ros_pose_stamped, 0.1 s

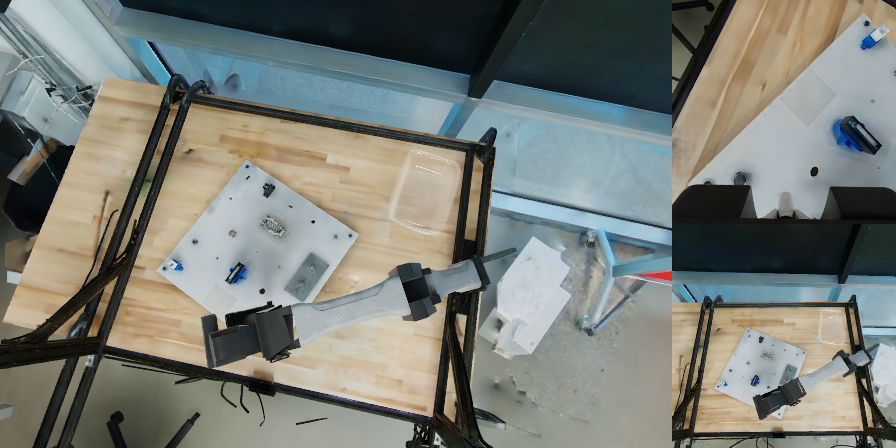R 473 204 120, 47 -3 -88, 34 -91 21, 13. Camera 313 166 945, 5 -24 -97, -98 -21 0
pose: {position: {x: 0.4735, y: 0.2039, z: 0.1197}, orientation: {x: 0.950, y: 0.197, z: 0.232, w: 0.064}}
gripper: {position: 0.0132}

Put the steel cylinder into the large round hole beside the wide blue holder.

pose: {position: {x: 0.4886, y: 0.1825, z: 0.1221}, orientation: {x: 0.949, y: 0.189, z: 0.235, w: 0.089}}
gripper: {position: 0.0000}
